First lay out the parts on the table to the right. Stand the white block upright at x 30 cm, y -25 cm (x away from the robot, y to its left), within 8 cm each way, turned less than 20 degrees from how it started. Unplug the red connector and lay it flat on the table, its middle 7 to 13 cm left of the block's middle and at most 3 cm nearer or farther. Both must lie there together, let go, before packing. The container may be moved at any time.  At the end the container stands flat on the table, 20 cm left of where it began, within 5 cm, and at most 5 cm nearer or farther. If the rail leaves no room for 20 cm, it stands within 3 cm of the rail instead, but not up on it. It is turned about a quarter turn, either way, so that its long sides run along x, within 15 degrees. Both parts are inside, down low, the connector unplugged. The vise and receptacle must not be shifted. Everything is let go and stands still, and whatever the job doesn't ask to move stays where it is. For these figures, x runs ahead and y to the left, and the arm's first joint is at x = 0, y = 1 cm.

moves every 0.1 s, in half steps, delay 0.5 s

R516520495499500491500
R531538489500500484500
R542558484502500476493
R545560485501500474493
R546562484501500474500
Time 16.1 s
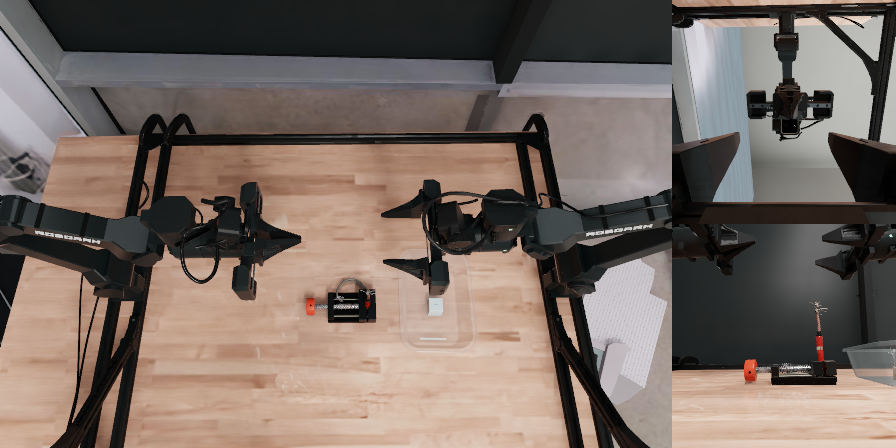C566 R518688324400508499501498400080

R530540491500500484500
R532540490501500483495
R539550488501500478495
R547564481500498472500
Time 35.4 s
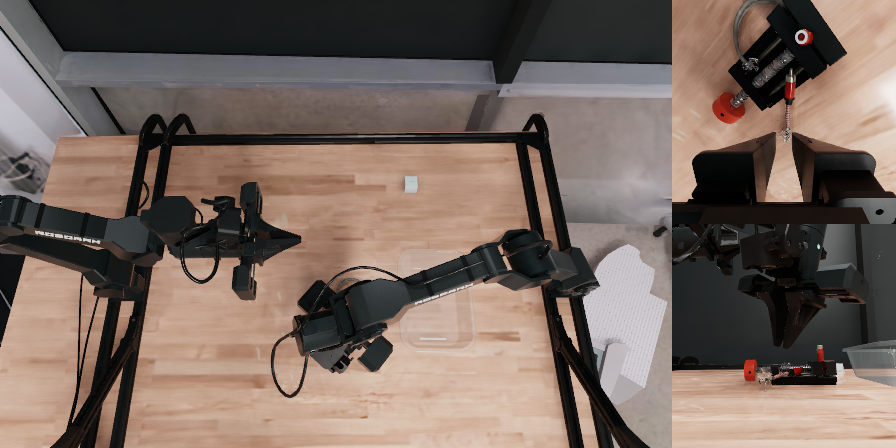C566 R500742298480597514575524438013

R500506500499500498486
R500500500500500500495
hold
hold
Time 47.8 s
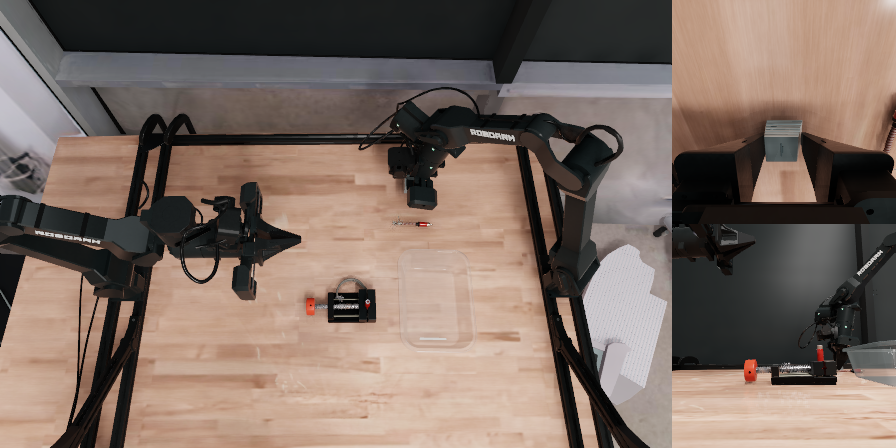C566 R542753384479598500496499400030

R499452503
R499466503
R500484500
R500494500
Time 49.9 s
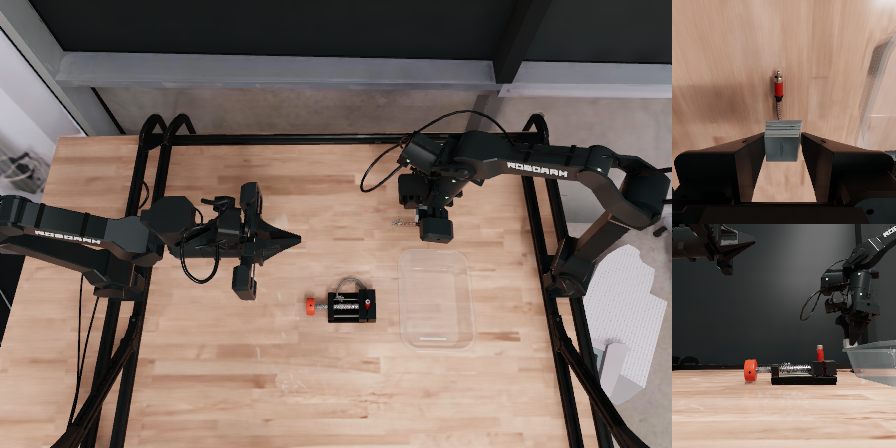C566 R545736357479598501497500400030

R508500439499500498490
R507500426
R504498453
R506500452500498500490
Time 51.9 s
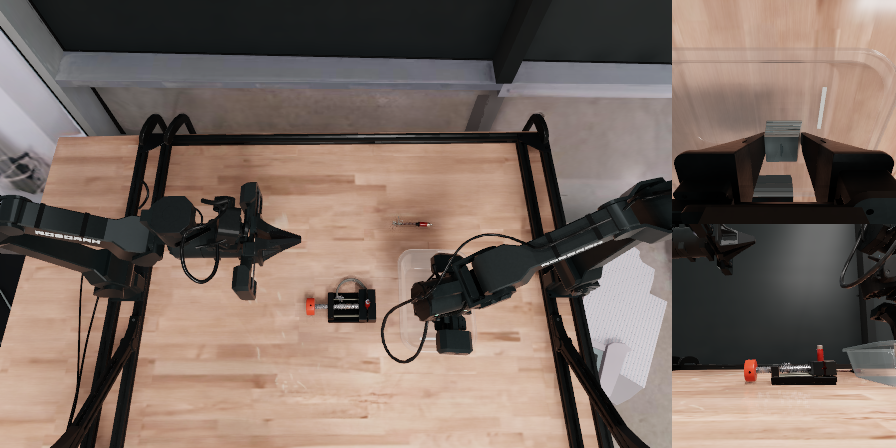C566 R550744306478598499499499400030

R498512501
R500512500
R500512500
R500510500
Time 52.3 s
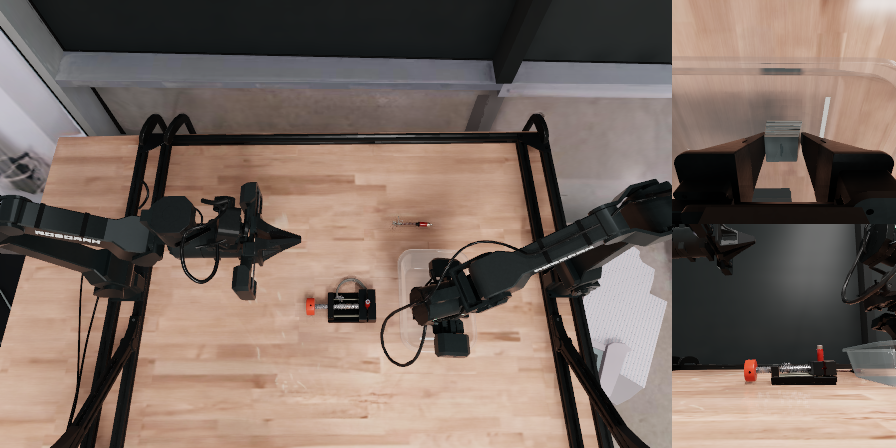C566 R550749306478598499500499400030

R500506500
hold
hold
hold
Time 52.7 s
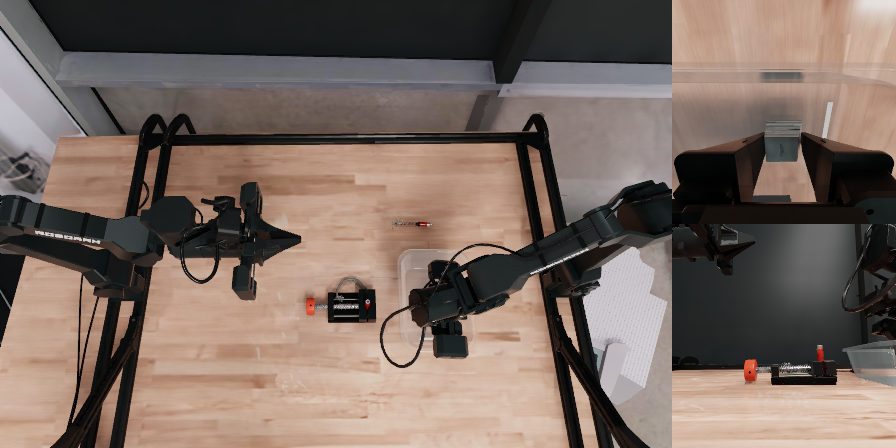C566 R550752306478598499499499400030

R500500500500500500518
R500500500500500500518
R500500500500500500516
hold
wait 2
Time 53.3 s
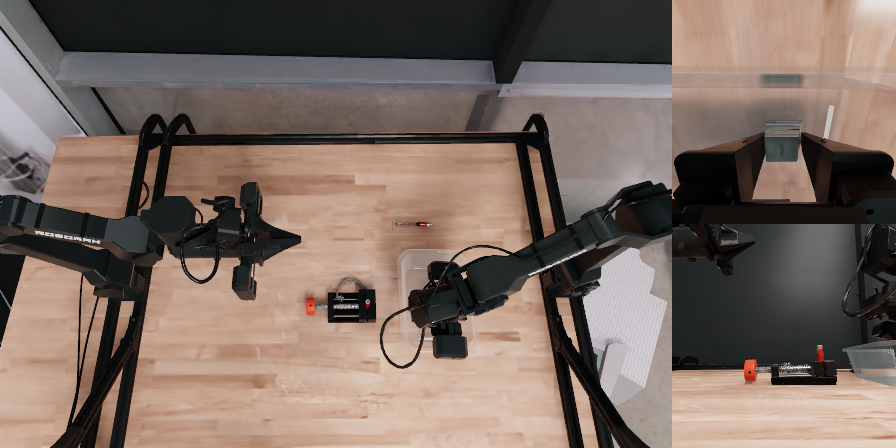C566 R550753306479598500499499400030

hold
R500474500
R499450498
R502418511499500503500
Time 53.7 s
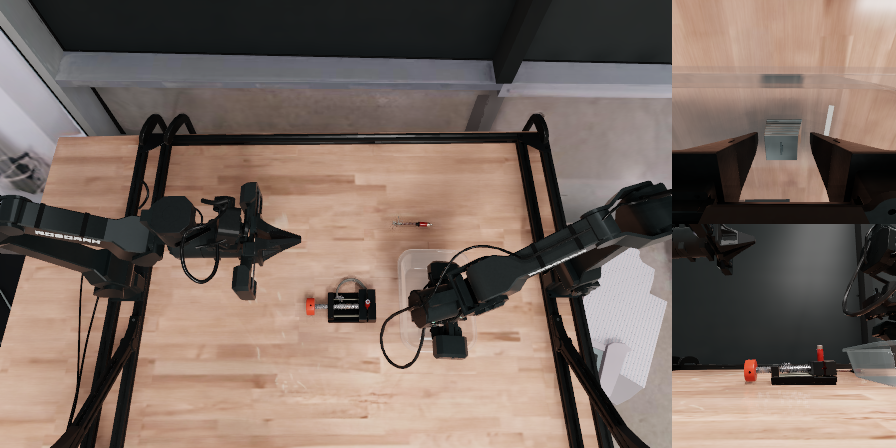C566 R550753306479598500500499400047

R504402523500500504500
R505430546501502509500
R506472564502502511500
R508492575502504511500
R506494548500502507500
R506498548500502507495
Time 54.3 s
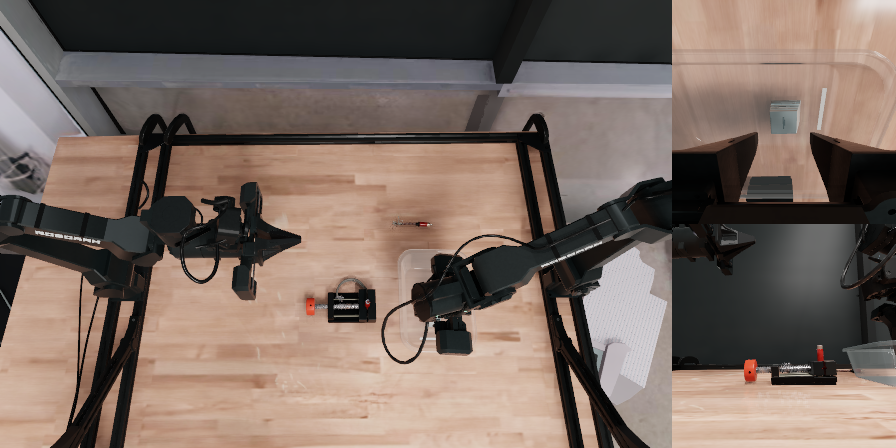C566 R550741307478597500499499400047

R506500560500502512495
R508502575501502513500
R505502551501500509500
R507502550501500509500
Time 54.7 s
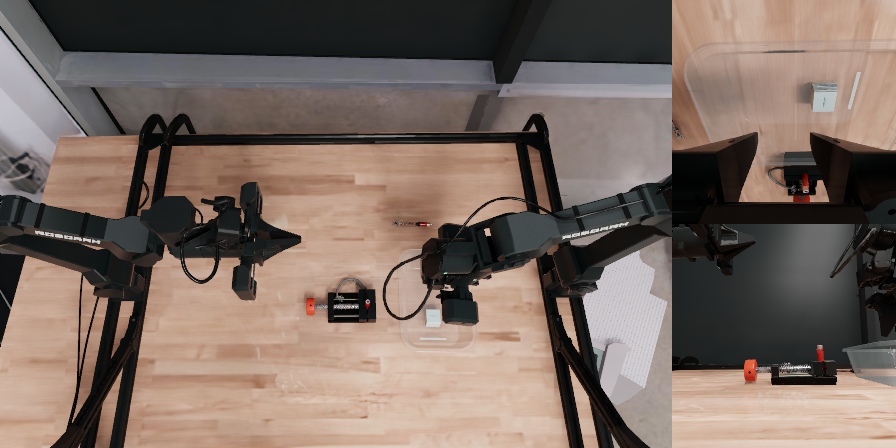C566 R551734319471596501497500400047

R507504561500502512500
R508506575499502514500
R504504549500500512500
R504508542502500511494
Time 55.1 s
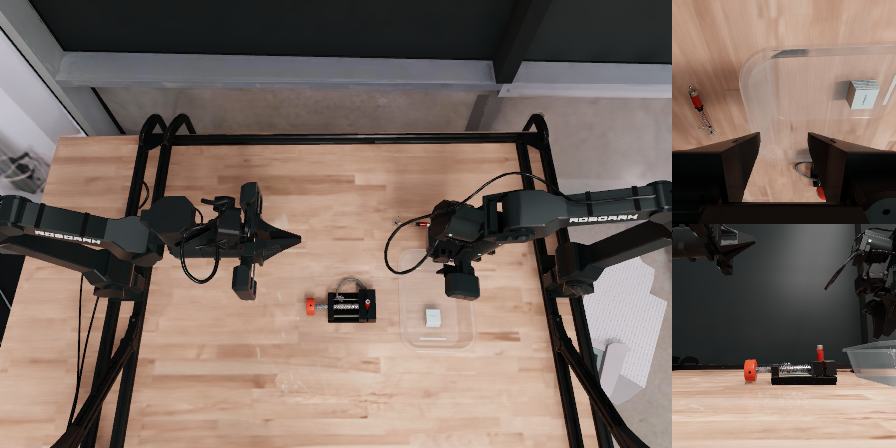C566 R552734331464593502495500400042

R505512544500500512494
R505512546501500513500
R503510536502500511500
R504510526501500509500
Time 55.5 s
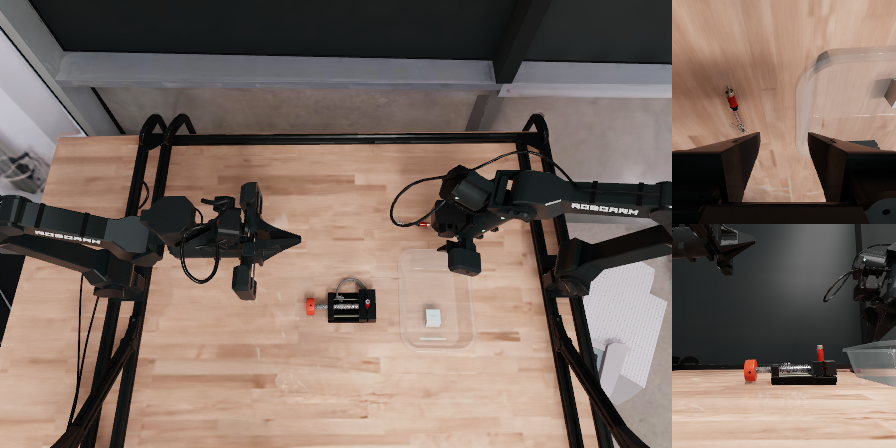C566 R553735344457590502494499400042

R502506520
R502506515500498504500
R501506513500498504500
R503506512
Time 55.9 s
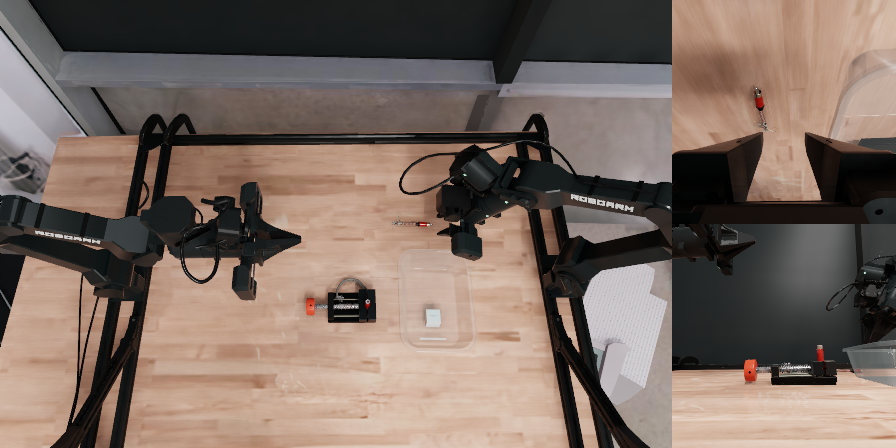C566 R554737352450586503494500400037

R502506511499500503500
R502506511499500503500
R502506511500500504500
R502506508
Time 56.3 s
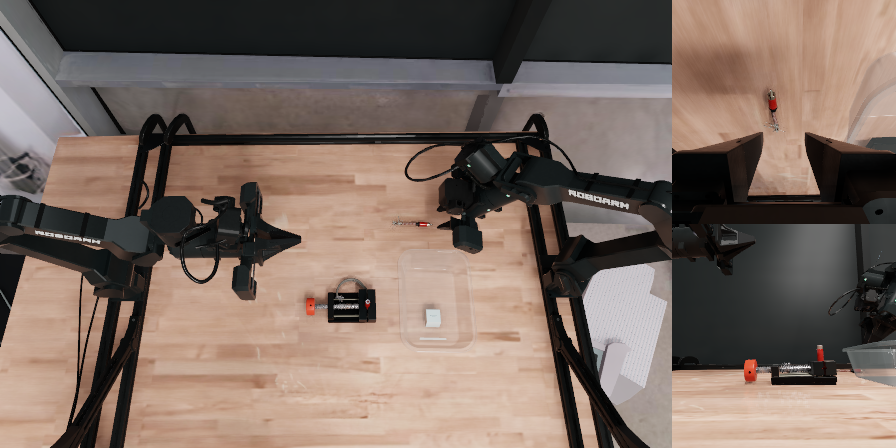C566 R554738356446584503493499400037

R500504504
hold
hold
hold
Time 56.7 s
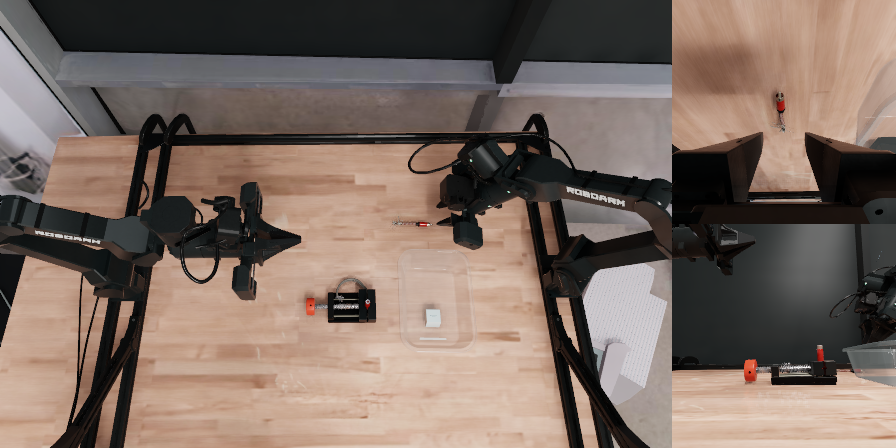C566 R554739359444583503493499400037

R498502501500500496500
R496508500499500487500
R489512502498500478500
R485516502499500471500
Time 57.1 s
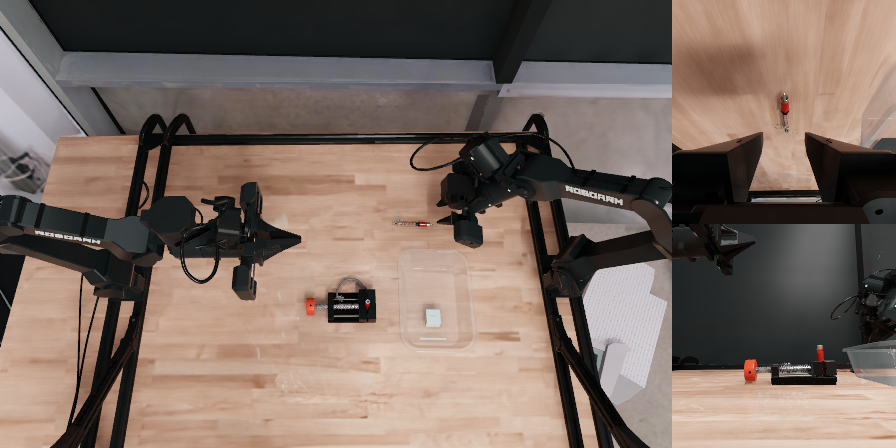C566 R554740360443582503493499400037

R484518500498500466500
R484518500499500463500
R484522500499500463500
R485526502498502466500
R488532503499502471500
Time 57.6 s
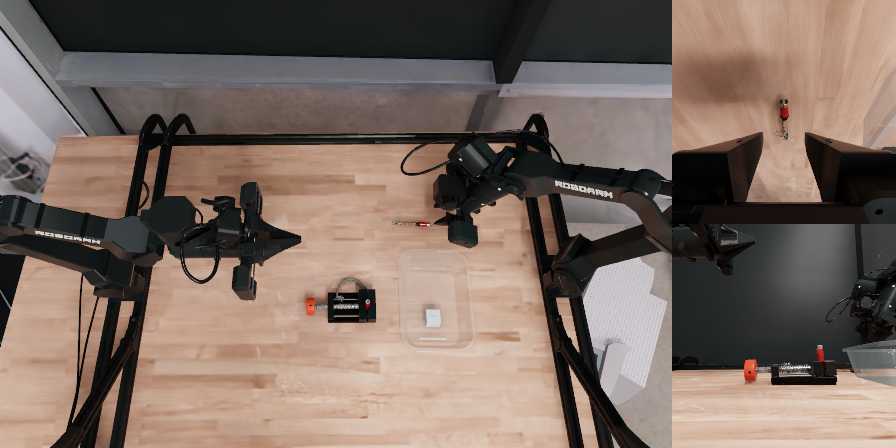C566 R553741360452588502494499400037

R488536503498500473500
R491534501499500482500
R494528501501500490500
R497516499500500496463
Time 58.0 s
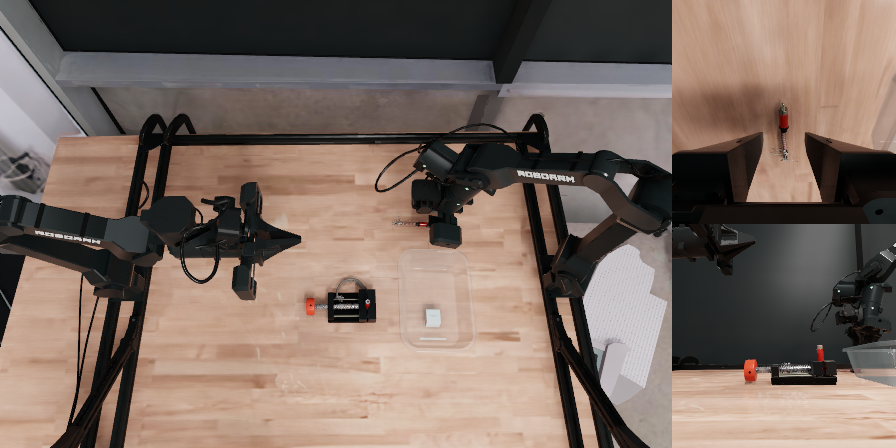C566 R550746360476597501494500400037

R498506501499500498463
R498500501500500500476
R500500500500500500490
R500500500500500500490
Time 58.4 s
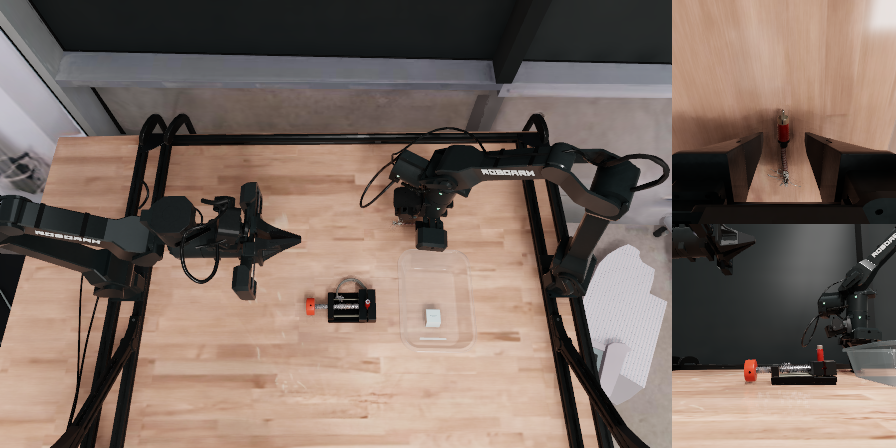C566 R548753360491600500494499400037

R500500500500500500490
R500482500
R500462500
R500440500
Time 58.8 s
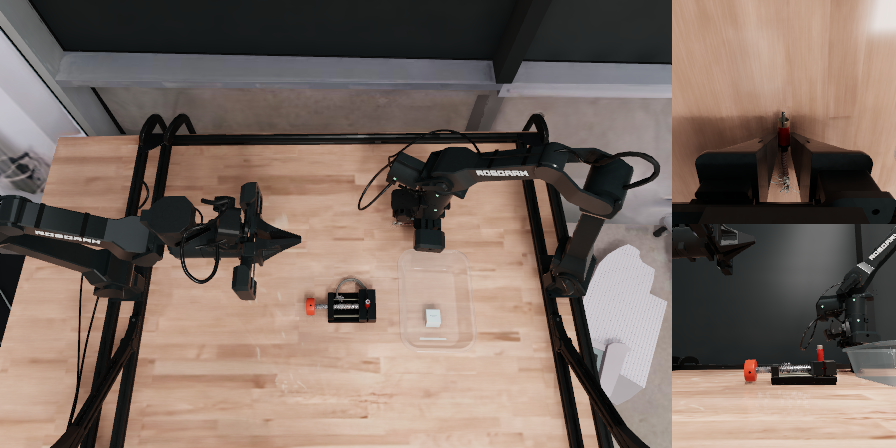C566 R548754360492600500494500400011

R500428500
R500440500
R500458500
R500482500
R500494500
hold
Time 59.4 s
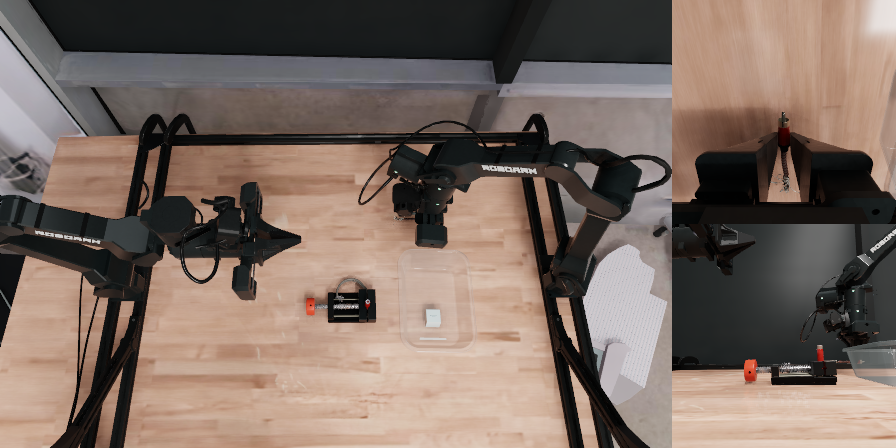C566 R548746360493600500494499400011

hold
R505492481
R509486460
R512486439
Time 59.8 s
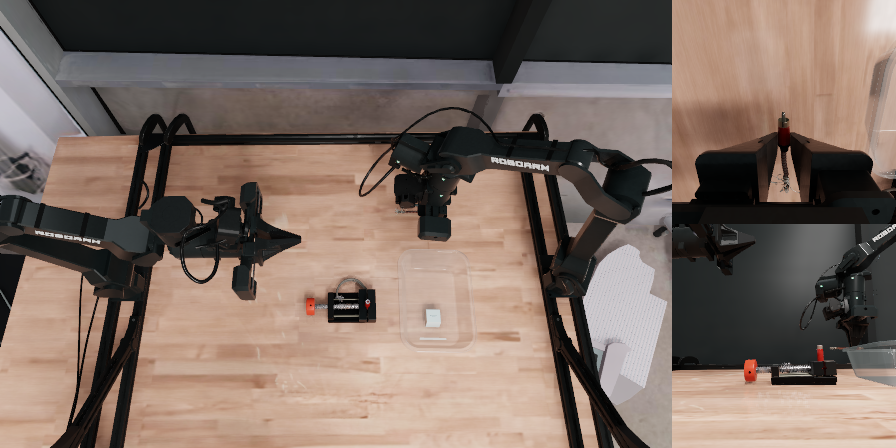C566 R548739360492600500494499400011

R514486433
R515488435
R515492432500498500490
R516498430500496500490
R515500428500494500490
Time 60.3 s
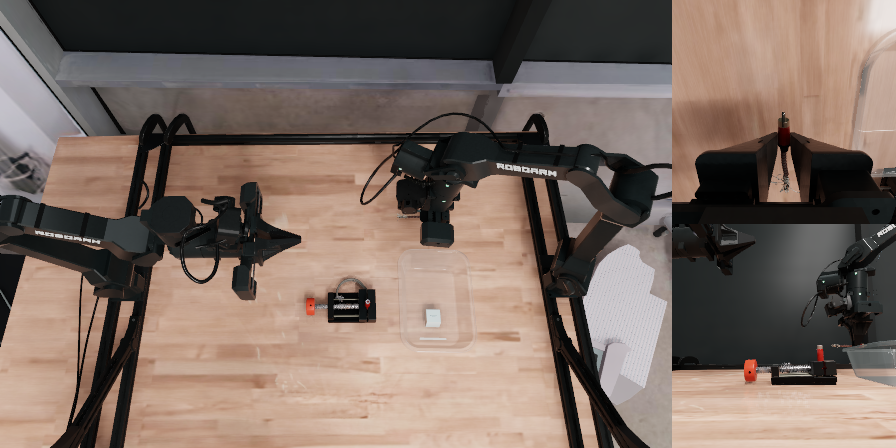C566 R549737355492600500494500400011

R513508429
R514516431500496500490
R513516441
R509532460500496500490
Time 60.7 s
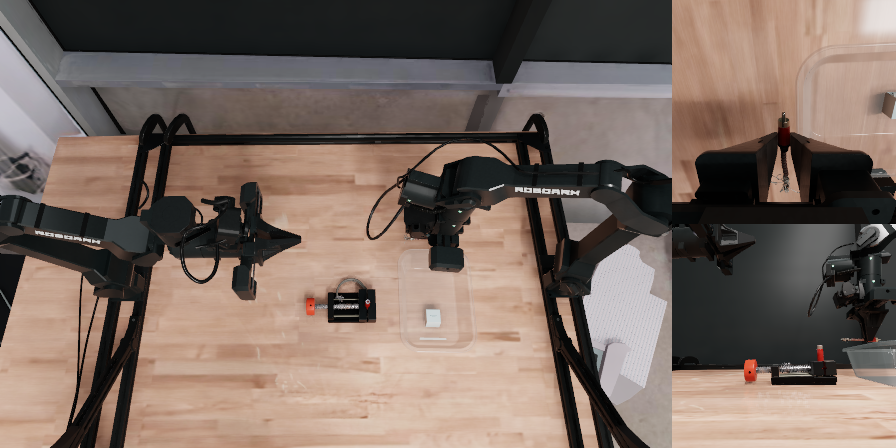C566 R551735341492600500495500400011

R505544474
R504540484
R499532491
R498530497
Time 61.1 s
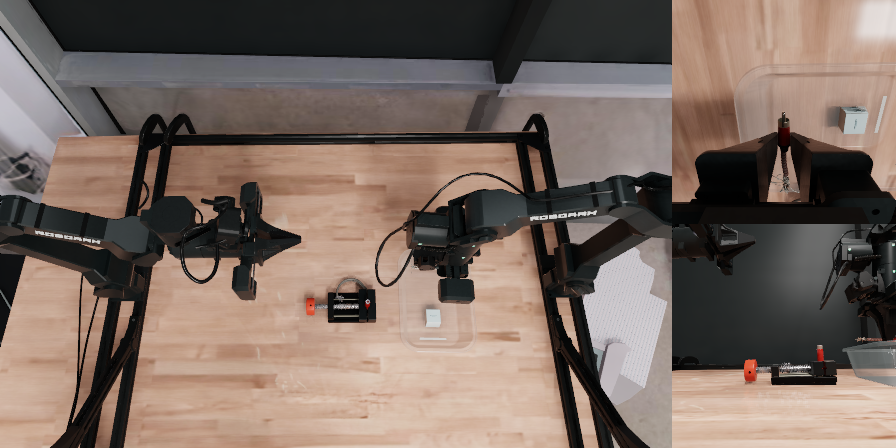C566 R555737327493600500498500400011

R499530498
R502524499
R502514499
R500512500
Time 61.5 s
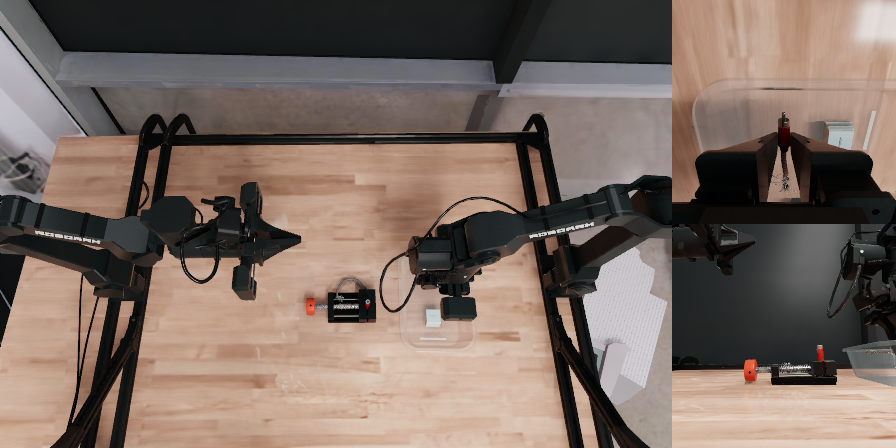C566 R556744321493600500499500400011

R500512500
R500514500
R500512500
R499512498
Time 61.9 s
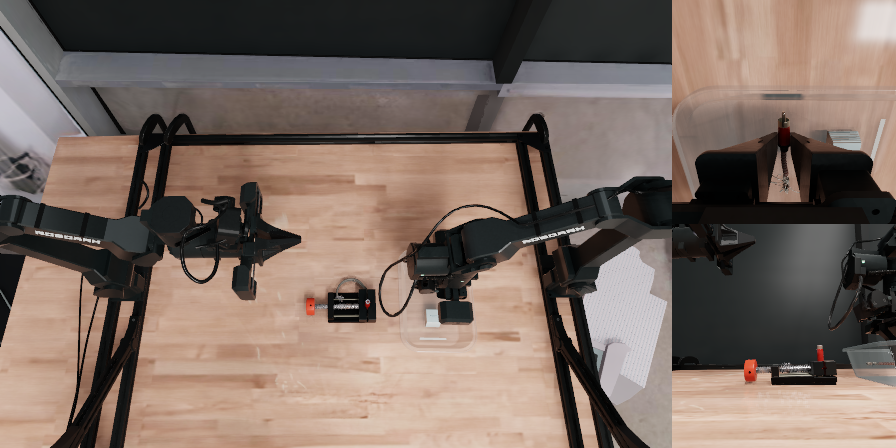C566 R556749321492600500499500400011

R500514500
R500508500
hold
hold
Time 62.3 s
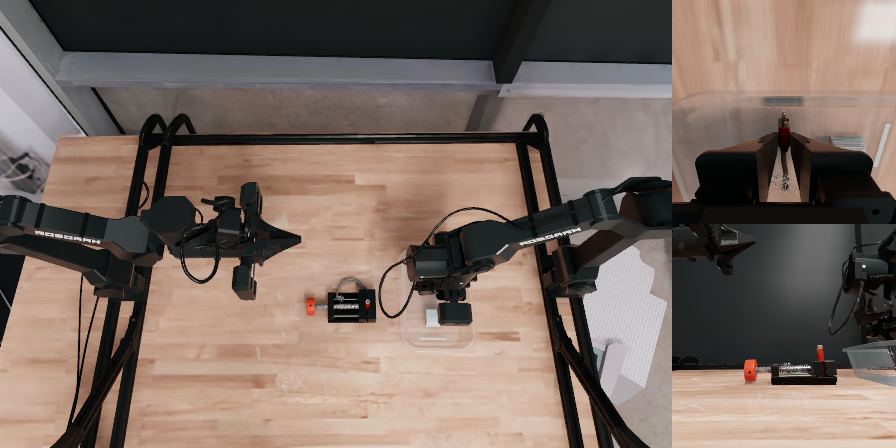C566 R556751321492600500499500400011

hold
hold
R501500502500500500516
R500500500500500500516
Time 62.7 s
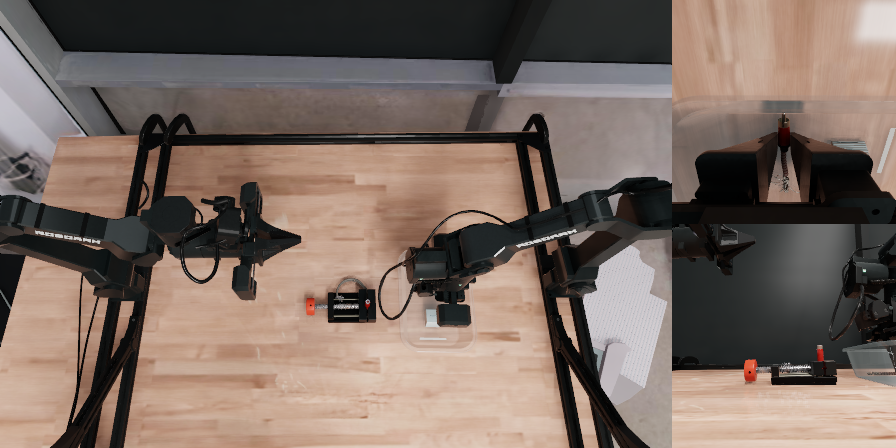C566 R556753321492600500499500400011

R500500500500500500513
hold
hold
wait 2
R500476500
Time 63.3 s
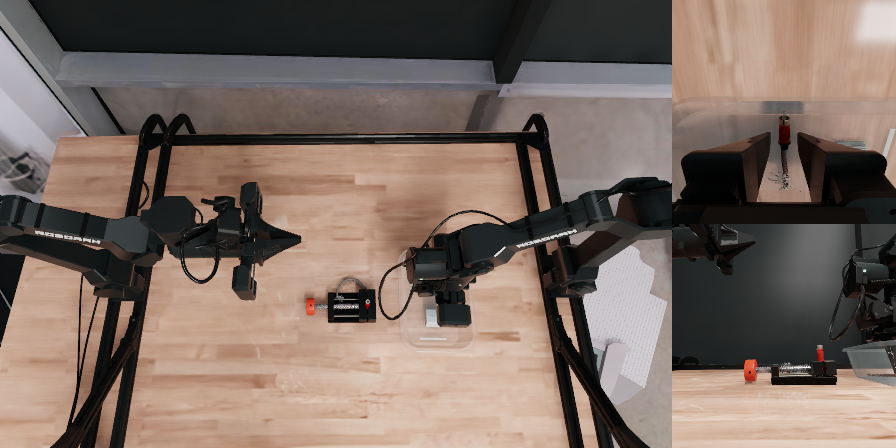C566 R556753321493600500499500400024

R500450500
R496418509493500500500
R494400520488500500500
R487428540476498498505
R487470552469498495505
R488492547474498495500
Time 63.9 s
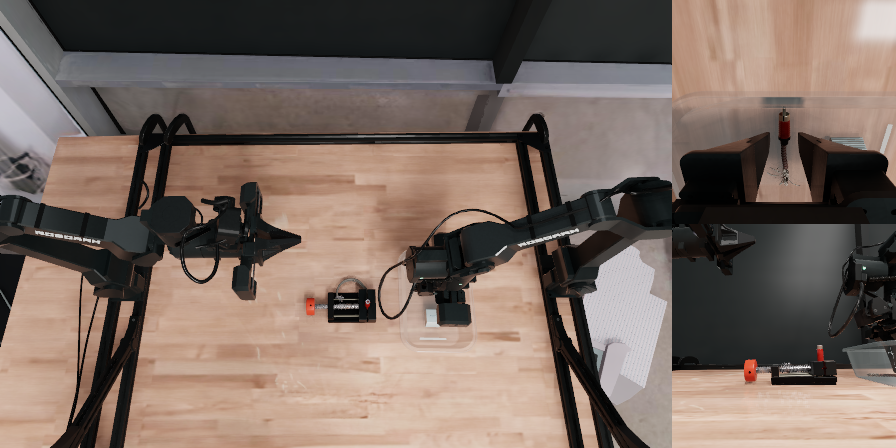C566 R556750321492600500499500400025

R490496534479498496500
R491498531482498497500
R491500528485498498500
R493500523487498498500
